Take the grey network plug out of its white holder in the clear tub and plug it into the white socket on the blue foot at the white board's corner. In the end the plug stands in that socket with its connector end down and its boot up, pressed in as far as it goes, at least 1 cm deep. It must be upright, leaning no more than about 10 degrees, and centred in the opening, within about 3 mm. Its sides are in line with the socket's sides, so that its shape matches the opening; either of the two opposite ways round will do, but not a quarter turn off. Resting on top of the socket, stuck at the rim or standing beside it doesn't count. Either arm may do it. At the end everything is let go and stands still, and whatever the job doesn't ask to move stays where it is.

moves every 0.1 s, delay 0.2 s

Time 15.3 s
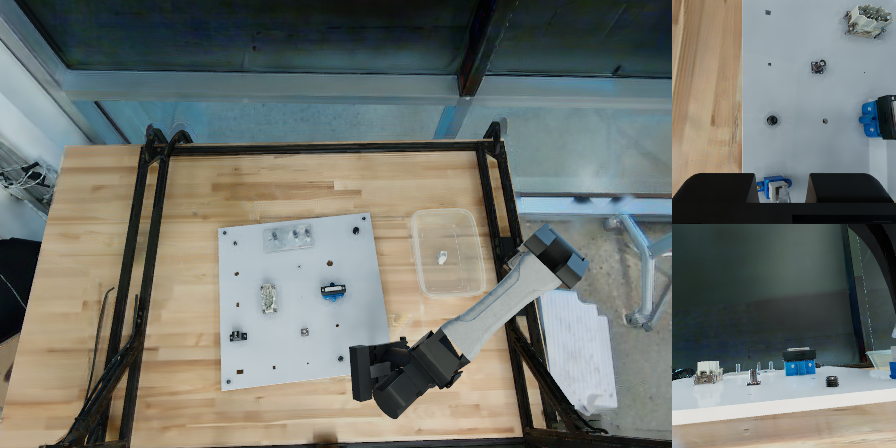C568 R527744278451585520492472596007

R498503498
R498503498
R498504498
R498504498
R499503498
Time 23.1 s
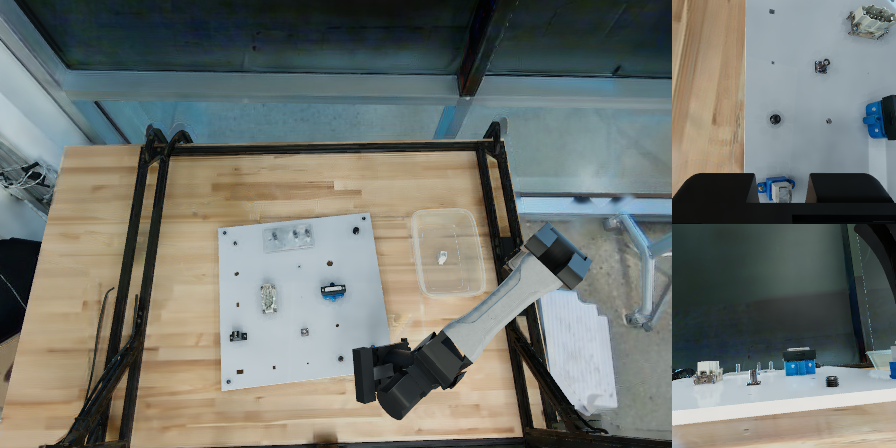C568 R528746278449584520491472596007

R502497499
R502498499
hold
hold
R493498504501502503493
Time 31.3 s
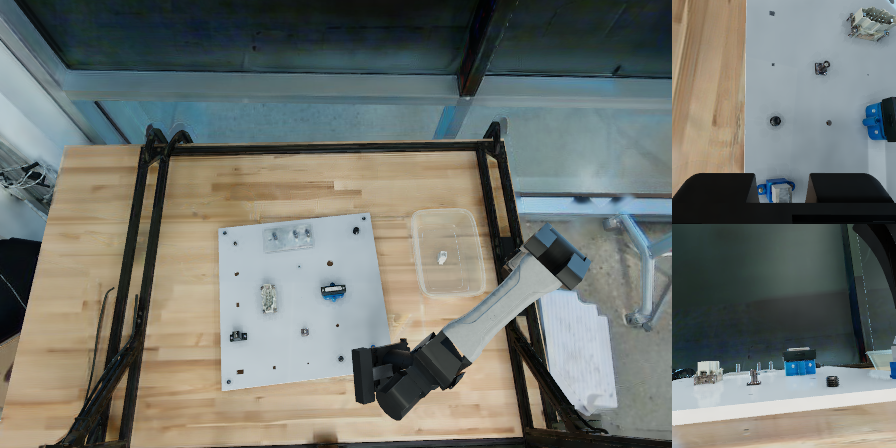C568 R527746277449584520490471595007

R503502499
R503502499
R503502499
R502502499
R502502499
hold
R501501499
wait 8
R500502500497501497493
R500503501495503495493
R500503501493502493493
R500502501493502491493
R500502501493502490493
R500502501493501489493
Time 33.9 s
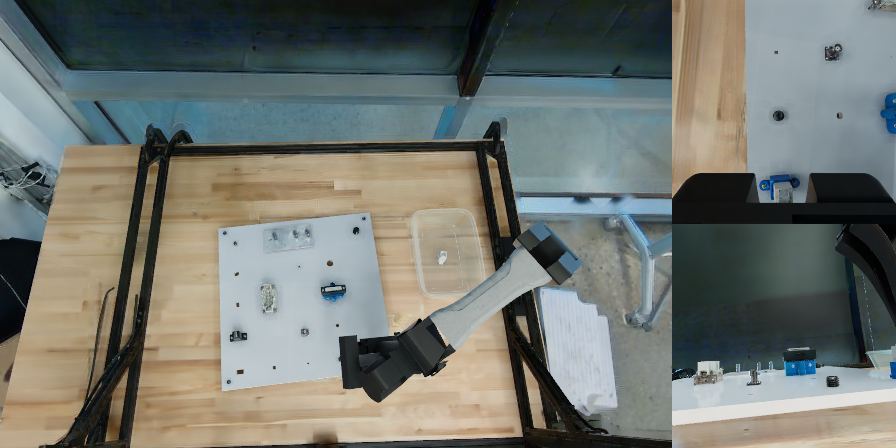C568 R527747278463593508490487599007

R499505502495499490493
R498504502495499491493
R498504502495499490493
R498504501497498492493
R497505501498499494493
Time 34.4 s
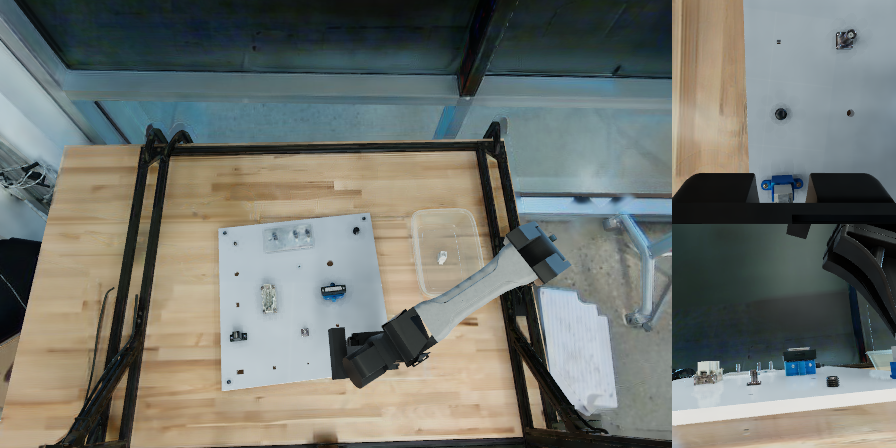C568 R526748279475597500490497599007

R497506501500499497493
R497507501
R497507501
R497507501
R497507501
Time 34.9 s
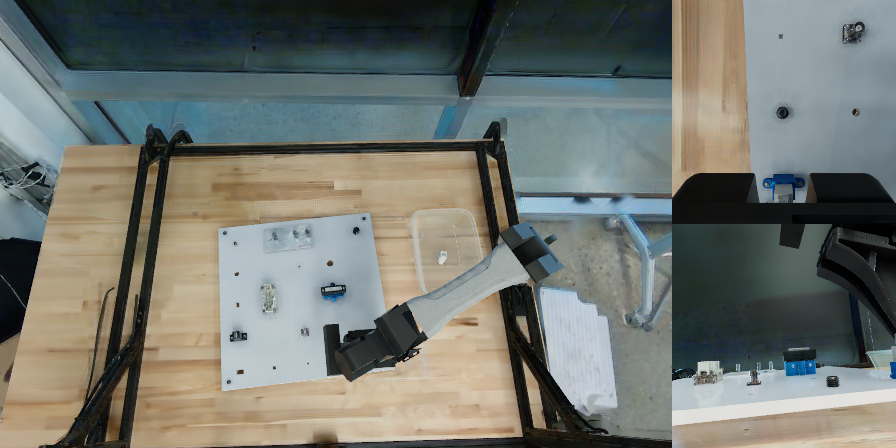C568 R526748279479598497489501599007

R497507501
R497507501
R497507501
R497507501
R497507501
R497507501
R497507501
R497507501
R497507501
R497507501
R498503501
R498500500
R498499501501499499527
R498499501501499499527
R498498501501499499524
R495498509506500501500
R494493513507501502500
R495488513507501502500
R496476513507501502500
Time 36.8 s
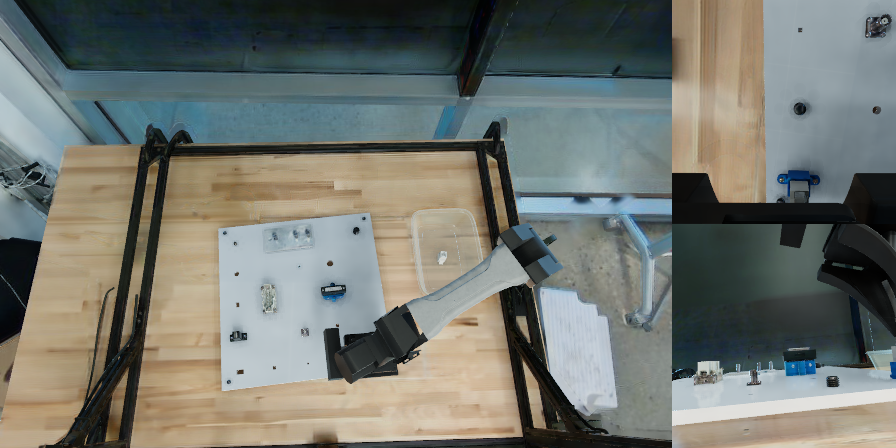C568 R528748275482598491487506599035

R497464513507501503500
R494451513507501506500
R491444515507502508500
R490445517508503509500
R490448517508503510500
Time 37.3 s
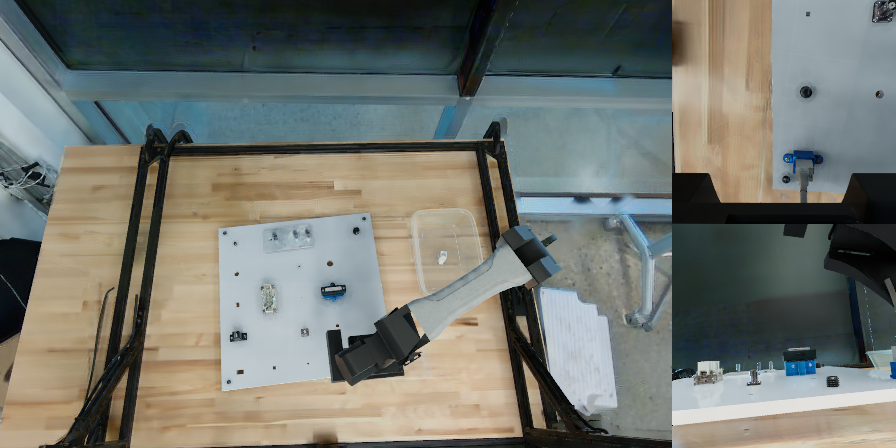C568 R531741275489599491486508599034

R491458519508503509500
R492467521509503509500
R490475522509503509500
R487479521509503510500
R485479520508503511500
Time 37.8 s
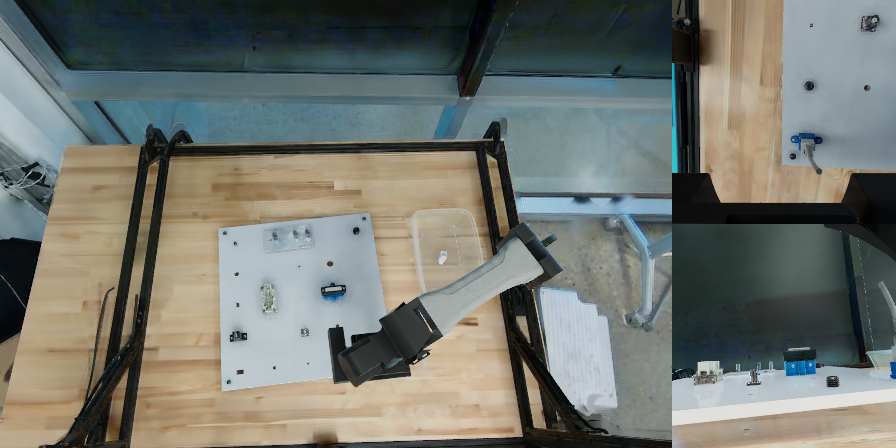C568 R532731274489599490486509599034

R483479519508503512500
R482480518508503512500
R481480518507503512500
R482483518508503512500
R486489519508502510500
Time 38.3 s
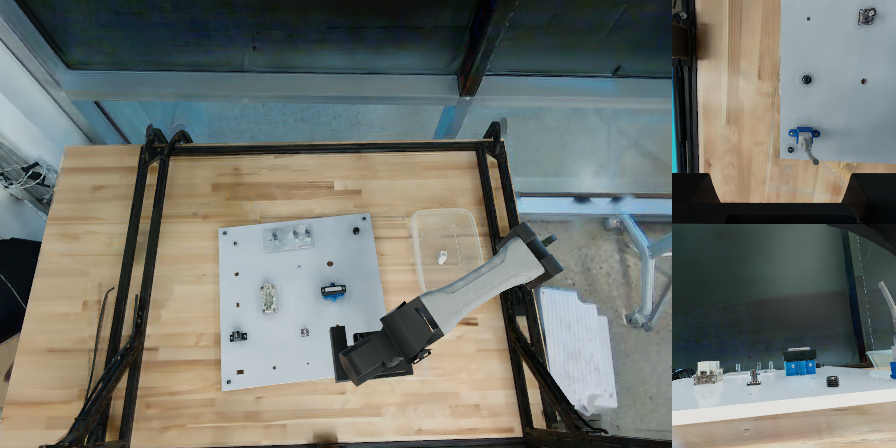C568 R532729274489599490486509599034

R490493518508502508500
R492493515507502507500
R494494512505501505500
R495497509504501503500
R497499505
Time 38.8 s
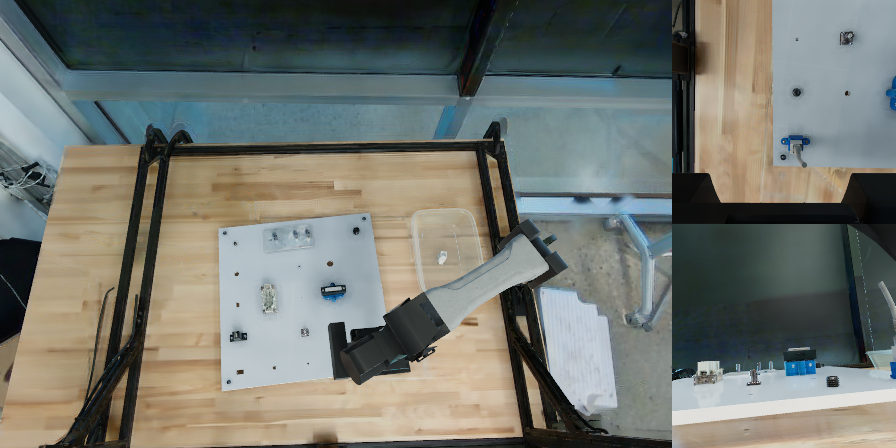C568 R530726276482598495487503599034

R498501503
hold
hold
hold
hold
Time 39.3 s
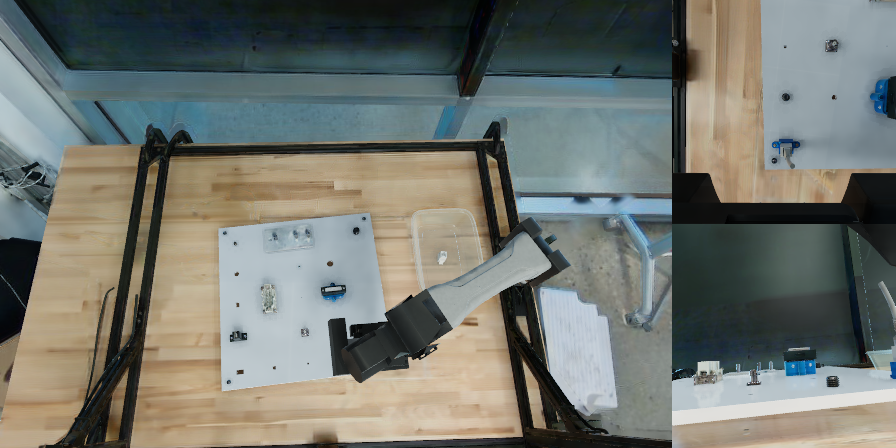C568 R529726278480598498488500599034

hold
R501502499
R501502499
R501502499
hold
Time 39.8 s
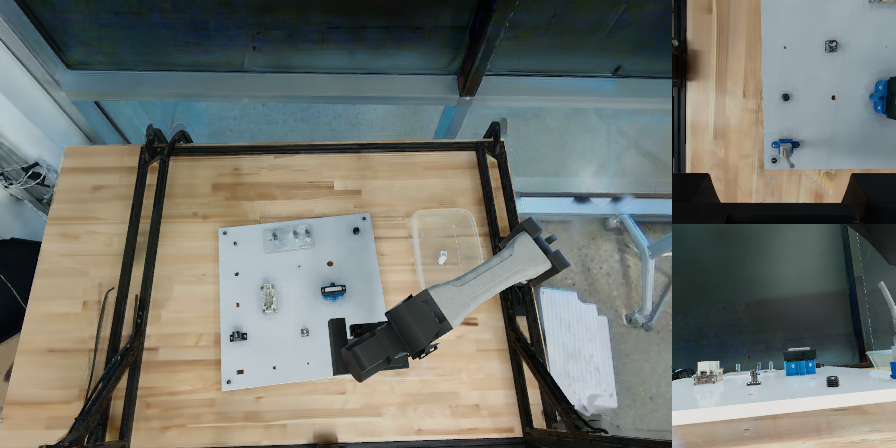C568 R529726278480598498488500599034

hold
hold
hold
hold
hold
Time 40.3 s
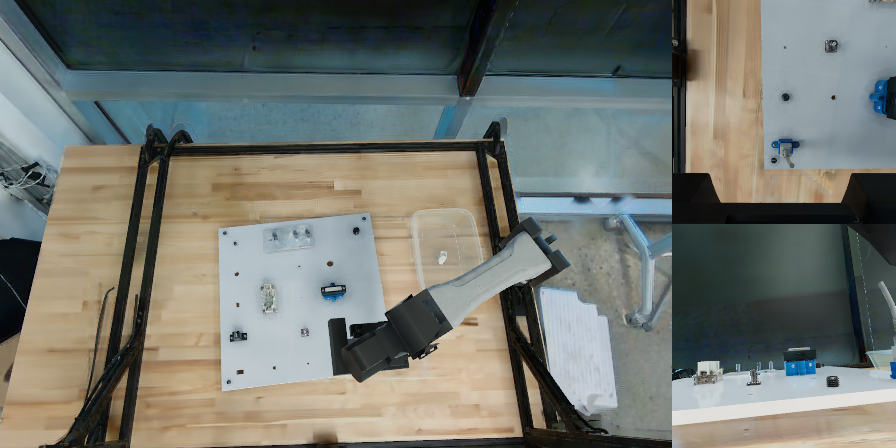C568 R529726278480598498488500599034

done
